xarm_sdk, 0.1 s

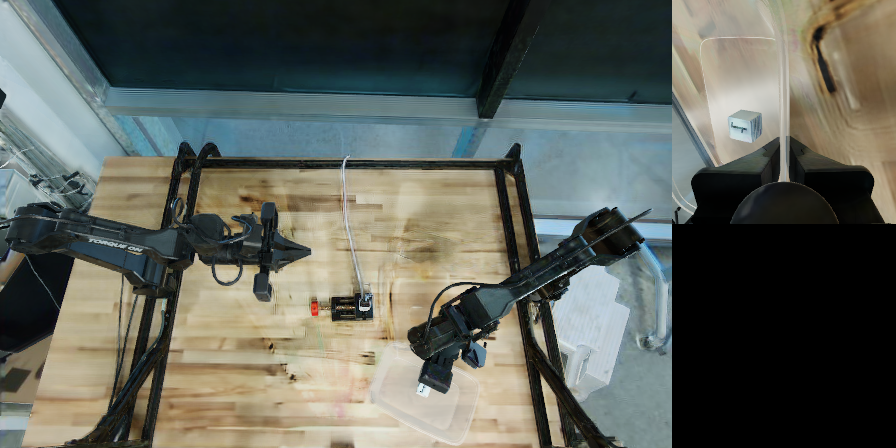R 269 180 59, 15 33 -93, -38 -85 -36, 3. Camera 474 301 1034, 1 -42 -91, -100 -2 -1
arm.set_servo_cartesian([268.5, 180.2, 59.5, -158.9, 0.0, -24.0])
arm.set_gripper_position(30)

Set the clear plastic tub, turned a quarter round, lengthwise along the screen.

arm.set_servo_cartesian([259.2, 181.5, 59.7, -158.6, -0.3, -14.2])
arm.set_gripper_position(0)
